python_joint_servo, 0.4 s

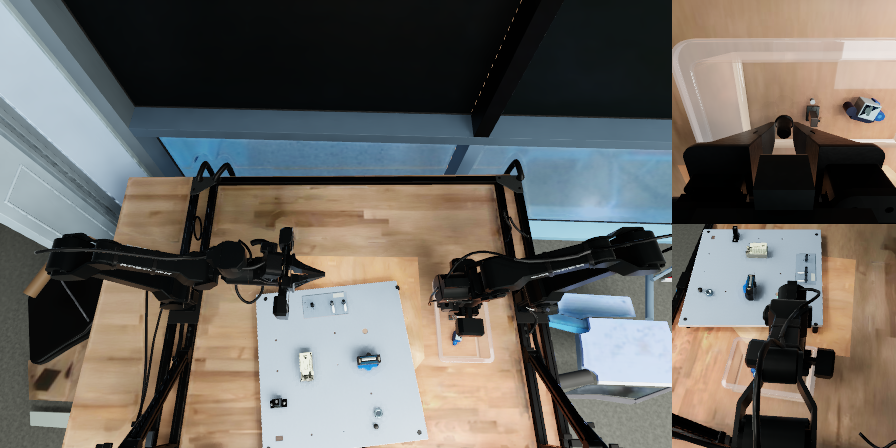R joints 5 73 37 -49 1 6, 194 16 43, 8 -1 -100, 0 100 0, 14. Camera 489 262 1089, 2 -41 -91, -100 -2 -1
arm.servo_j([0.093, 1.280, 0.642, -0.854, 0.016, 0.097])
arm.gripper.move(0.014)

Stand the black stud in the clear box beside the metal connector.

arm.servo_j([0.093, 1.304, 0.604, -0.792, 0.017, 0.091])
arm.gripper.move(0.000)
